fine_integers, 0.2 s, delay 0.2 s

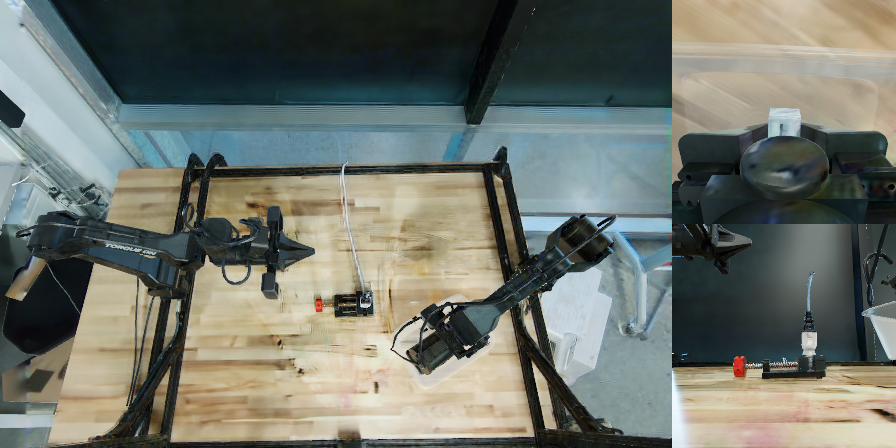R 242 161 52, 0 0 -100, 85 52 0, 25. Camera 479 300 1034, 1 -43 -90, -100 1 -1
24214,16149,5193,15315,27426,69,2548

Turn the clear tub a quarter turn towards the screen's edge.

24365,21250,4678,18142,25665,107,0
